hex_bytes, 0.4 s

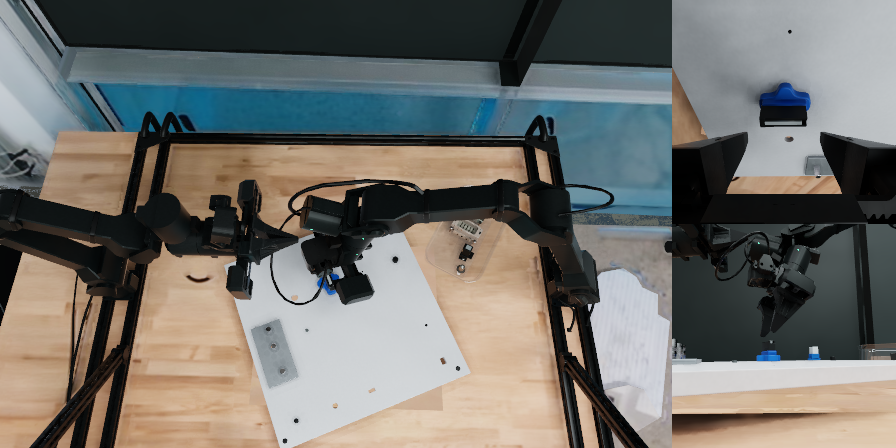R -22 920 322, -36 92 -14, 35 0 -94, 67. Camera 1014, -1 91 42, 100 1 0

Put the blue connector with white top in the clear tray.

8797FE91880080080028D
